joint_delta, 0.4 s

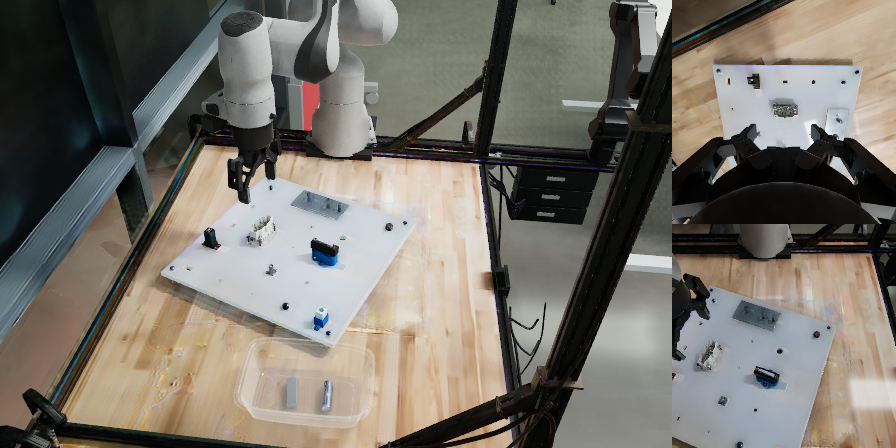R joints -11 -6 -4 -149 0 143 51, 422 -114 161, 1 0 -100, -94 35 0, 85. Camera 1344 152 843, -77 -9 -63, -12 99 0

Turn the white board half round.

R501498499503494492511499
